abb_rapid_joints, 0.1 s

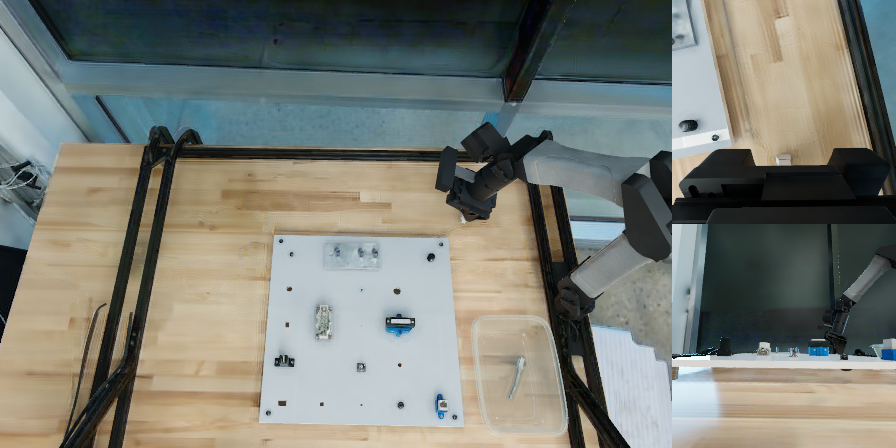R joints -51 91 52 -37 -12 -37, 184 -211 29, 32 -6 -94, -21 -98 -1, 35. Camera 484 285 1009, 0 -42 -91, -100 -2 1
MoveAbsJ [-51.1,90.7,51.9,-36.5,-12.5,-37.0], vmax, fine, tool0;
g_MoveTo 35.1;

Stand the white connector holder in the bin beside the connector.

MoveAbsJ [-50.3,90.7,52.0,-36.3,-12.2,-37.3], vmax, fine, tool0;
g_MoveTo 32.9;
